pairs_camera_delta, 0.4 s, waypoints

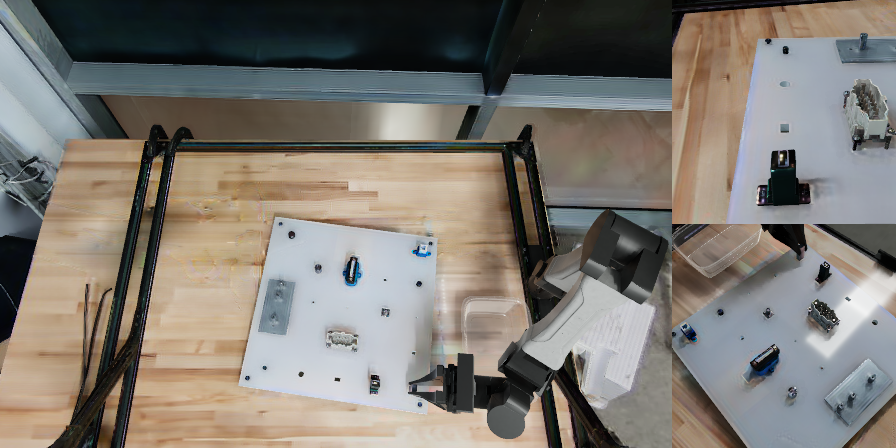R 154 323 927, -94 3 35, 14 -89 43, 13. Camera 1040, 0 -41 -91

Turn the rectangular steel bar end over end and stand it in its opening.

position x=+0 y=-10 z=-22 rotation rx=+1.0 ry=-1.7 rz=-1.2 grip=-13
